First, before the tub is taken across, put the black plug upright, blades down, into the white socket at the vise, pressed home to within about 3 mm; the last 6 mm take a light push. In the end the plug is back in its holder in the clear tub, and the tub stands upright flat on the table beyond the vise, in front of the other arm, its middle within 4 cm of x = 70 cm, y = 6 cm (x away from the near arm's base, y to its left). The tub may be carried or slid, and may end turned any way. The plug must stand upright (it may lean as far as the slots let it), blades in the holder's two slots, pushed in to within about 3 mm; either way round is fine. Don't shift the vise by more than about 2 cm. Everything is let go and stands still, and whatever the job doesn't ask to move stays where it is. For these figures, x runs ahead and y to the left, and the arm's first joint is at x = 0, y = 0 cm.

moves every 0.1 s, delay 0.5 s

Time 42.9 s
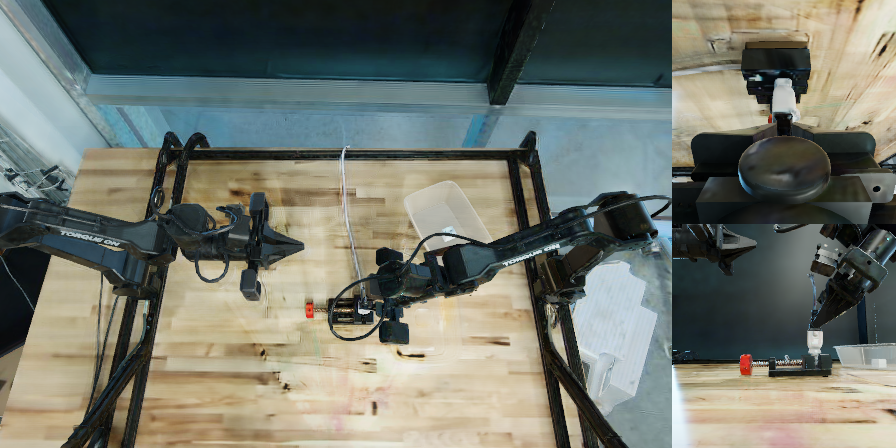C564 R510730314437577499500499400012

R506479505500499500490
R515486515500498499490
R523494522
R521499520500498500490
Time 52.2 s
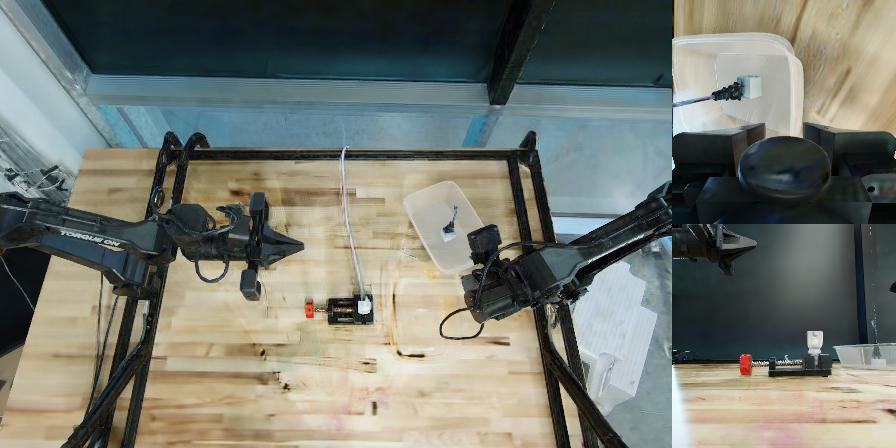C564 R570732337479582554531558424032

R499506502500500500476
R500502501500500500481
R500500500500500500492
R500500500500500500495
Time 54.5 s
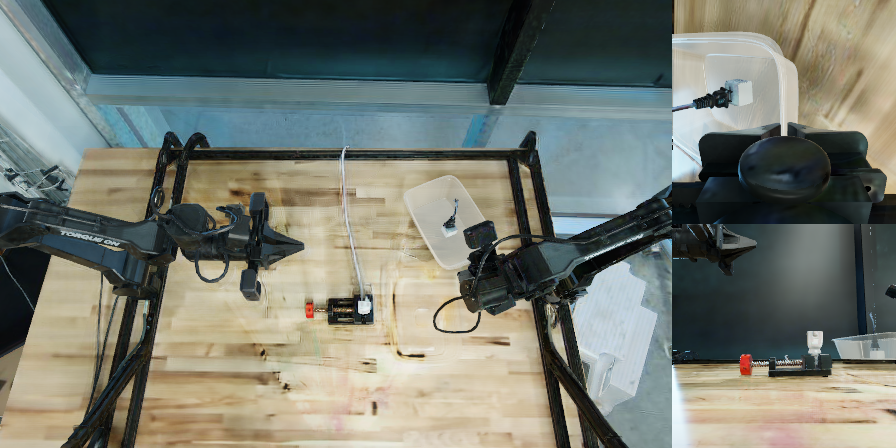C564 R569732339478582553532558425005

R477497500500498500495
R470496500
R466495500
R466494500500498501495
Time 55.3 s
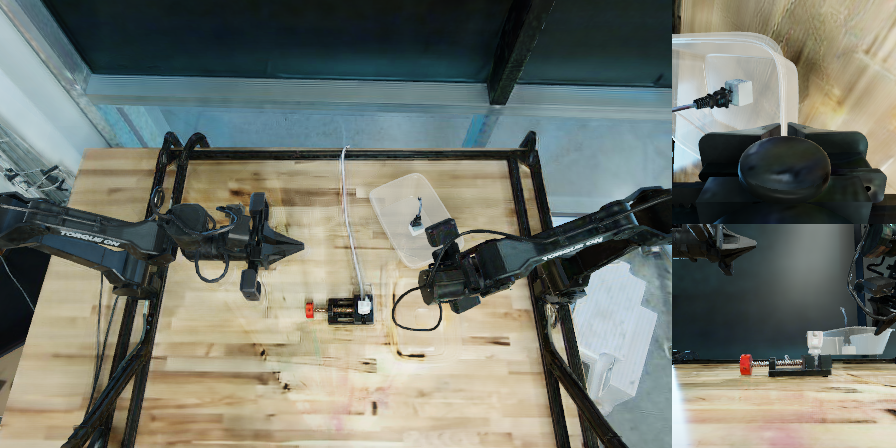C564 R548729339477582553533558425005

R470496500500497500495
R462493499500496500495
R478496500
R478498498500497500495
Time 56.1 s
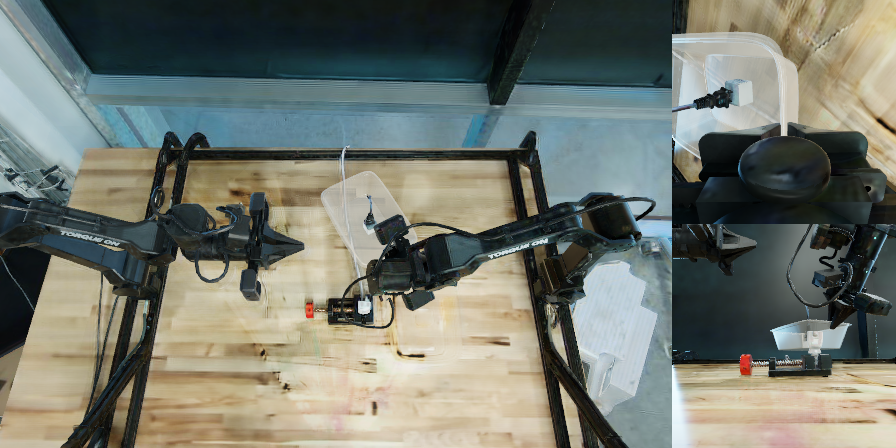C564 R523726339473582551538558428005

R471501493501494500495
R463500491501492500495
R477501495500495500495
R478501493500495500495
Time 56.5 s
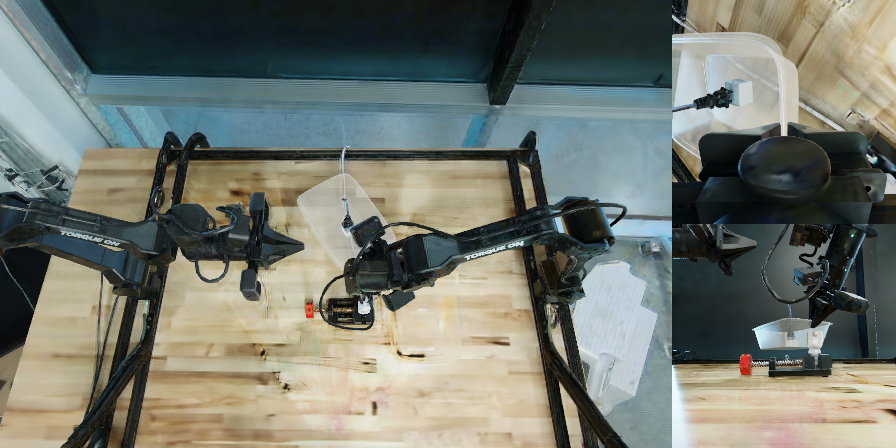C564 R512725338470582549543558430005

R472501488500493500495
R466501484500491500495
R480501490500493500495
R482502489500493500495
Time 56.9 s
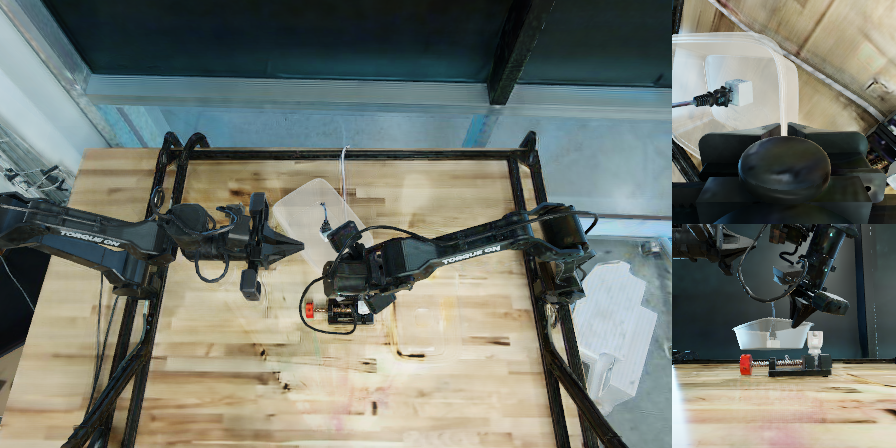C564 R501726336467582547548558434005

R475503482500491500495
R471503479500490500495
R474504475500488500495
R476506474500488500495
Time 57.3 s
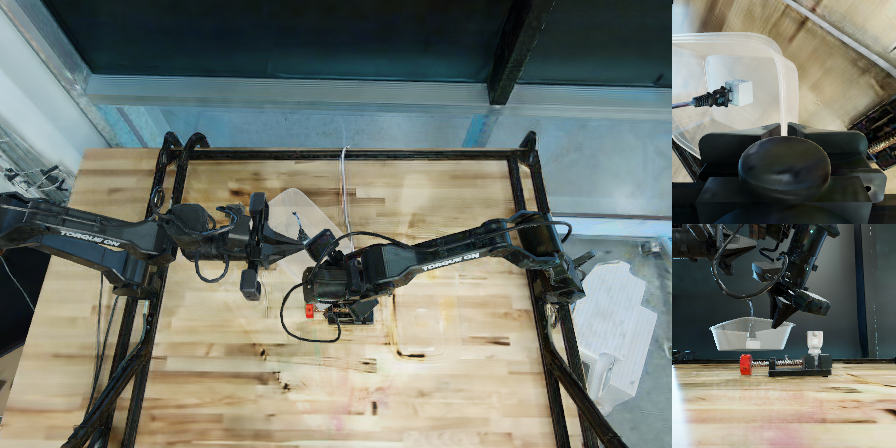C564 R491727332462582544554558439005

R478505475500489500495
R480505472500489500495
R481506470501488500495
R486505478501491500495
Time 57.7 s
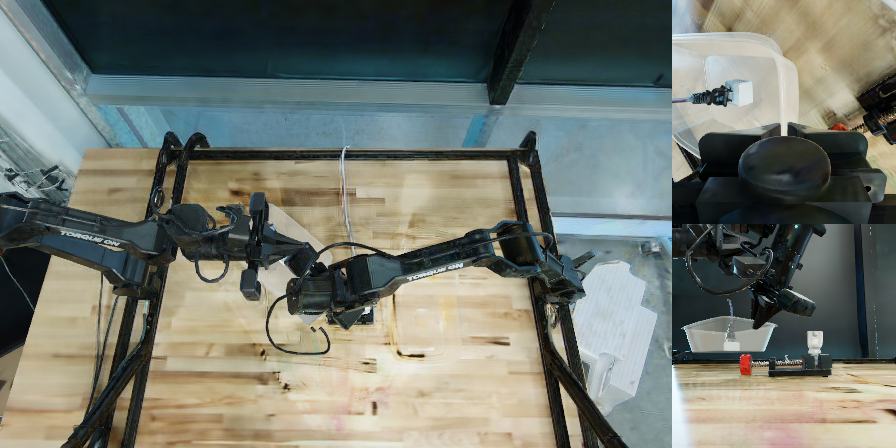C564 R481728325457582538561558446005

R488504480500493500495
R489503481500493500495
R491503485500494499495
R493505487500494499495
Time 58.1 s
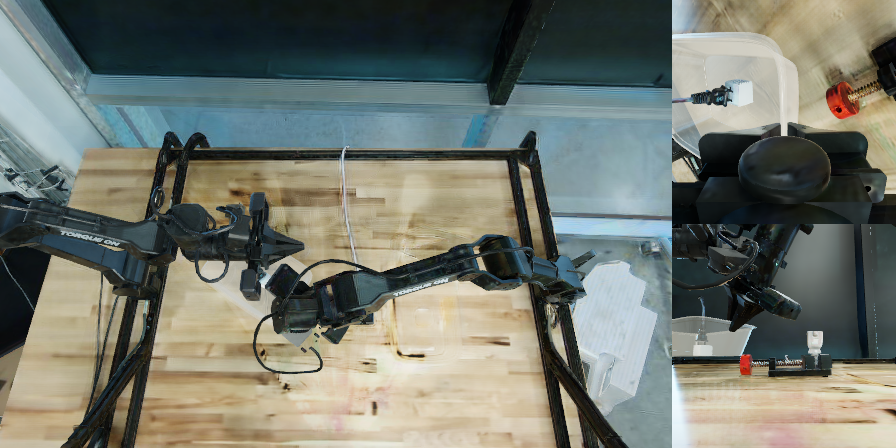C564 R472731315451582531569558456005

R495506490500495500495
R496505492500497500495
R497505495
R498506497
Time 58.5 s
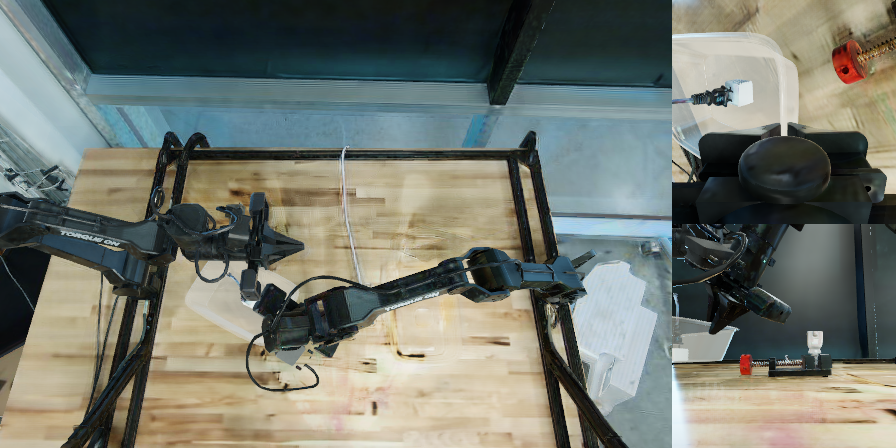C564 R467733306448582526573558464005

R499507498
R499506498
R500507500
R500506500
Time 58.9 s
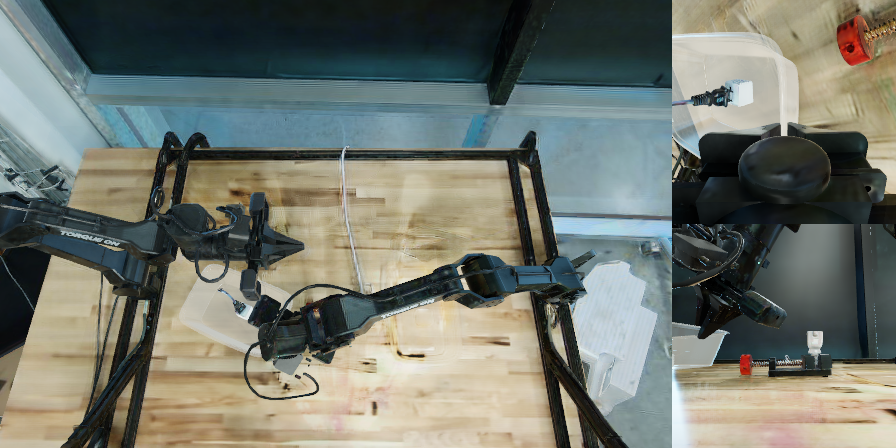C564 R466735302448582523576557468005

R500505500
R500503500
hold
hold
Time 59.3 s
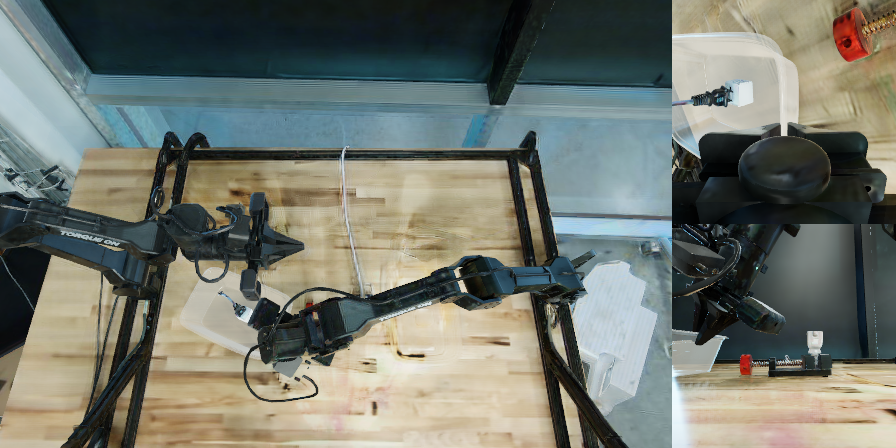C564 R465737302448582523576557468005

hold
R500501500500500500519
R500501500501499500519
R501501500500500500515
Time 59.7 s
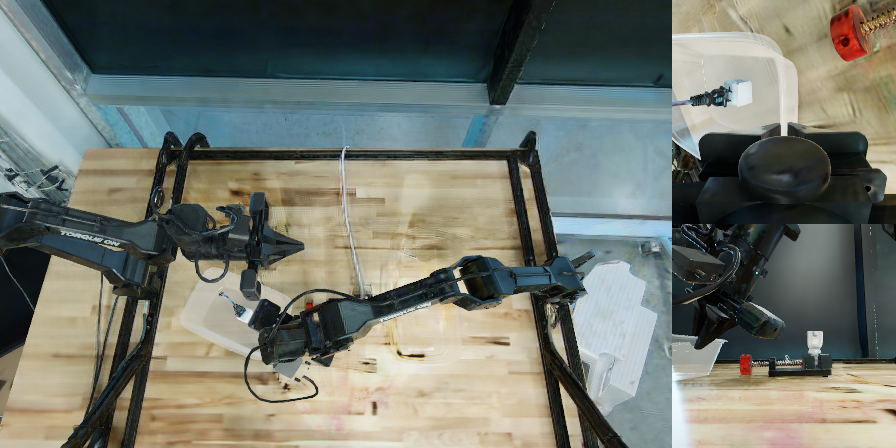C564 R465739302447582523575557468005

hold
hold
hold
hold
R504493499
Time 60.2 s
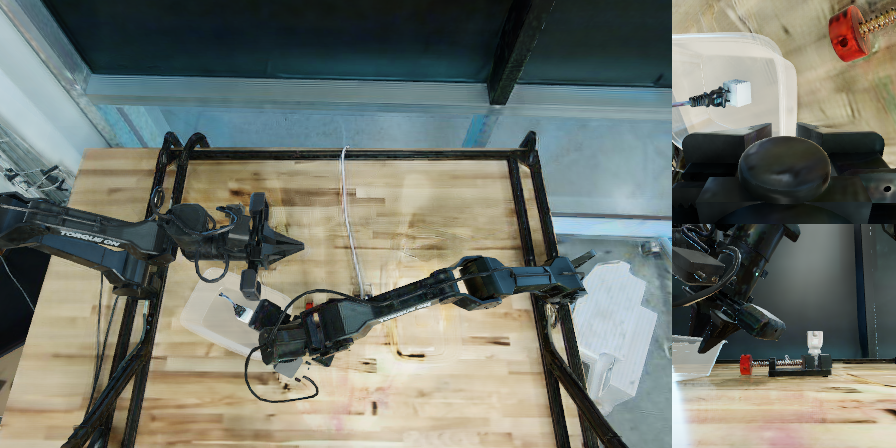C564 R465739302448582523576557468022

R508484496
R514479491500500500506
R518478486500500500506
R520481484500500500505
R521482484
R513490490
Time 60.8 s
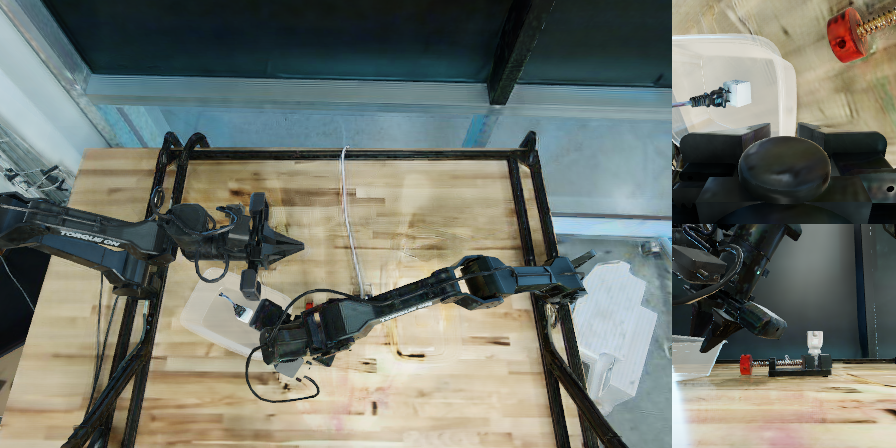C564 R466737302447582523576557468023

R504497497
hold
hold
hold
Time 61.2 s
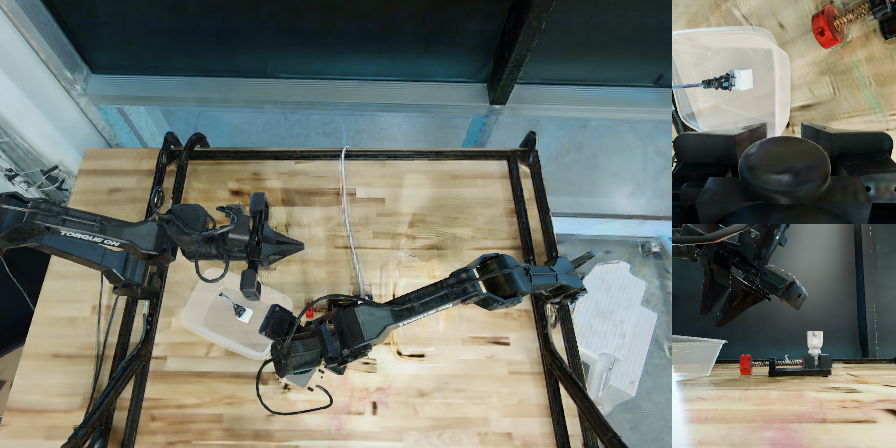C564 R473729296447582523575558468029

hold
hold
hold
hold
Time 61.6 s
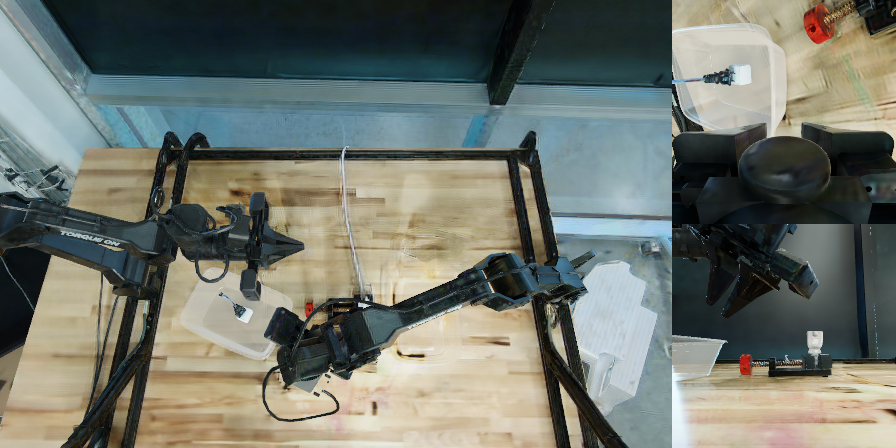C564 R475727295447582523575558468029

hold
hold
hold
hold
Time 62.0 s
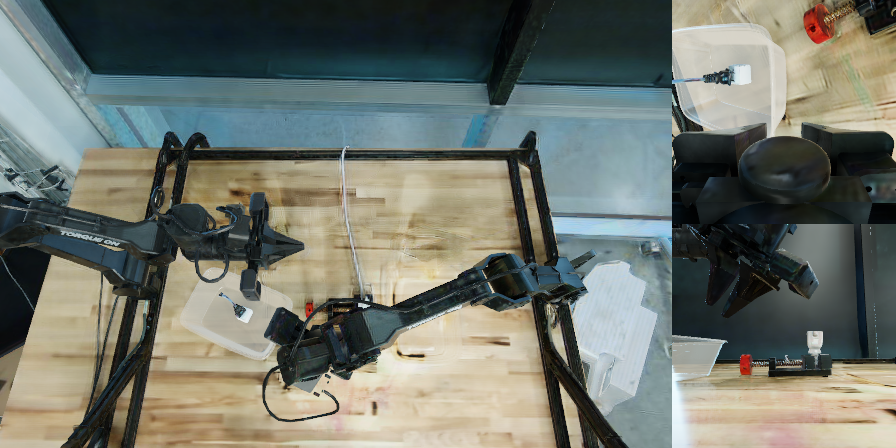C564 R475727294447582523575558468029

hold
hold
hold
hold
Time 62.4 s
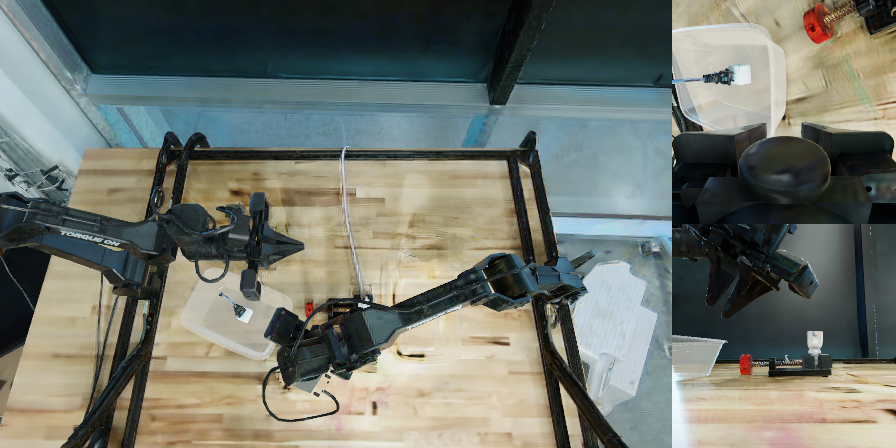C564 R475727294447582523575558468029

done
